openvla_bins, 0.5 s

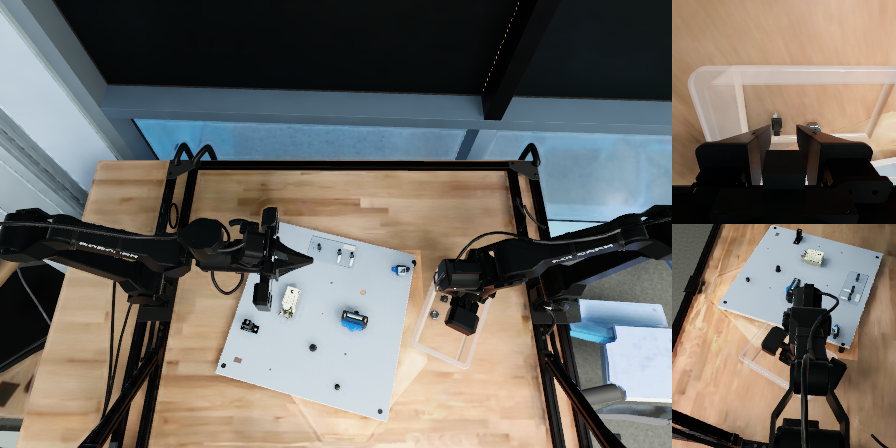R 275 172 1021, -18 43 89, -40 79 -46, 24. Camera 1046, -1 -43 -90

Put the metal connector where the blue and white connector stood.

116 130 148 133 145 114 77
